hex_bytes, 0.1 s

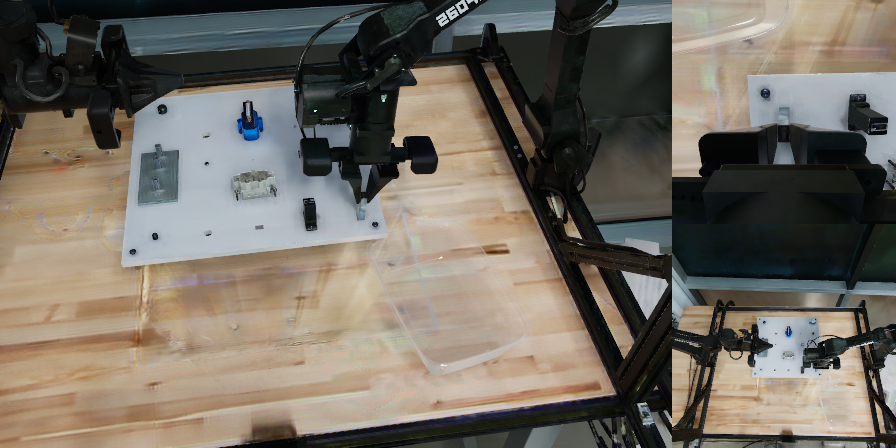R 36 691 685, -8 99 -8, -99 -9 -13, 10. Camera 759, 0 74 67, 100 0 0

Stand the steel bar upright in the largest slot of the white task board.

80B81282485B7B67F5FFF
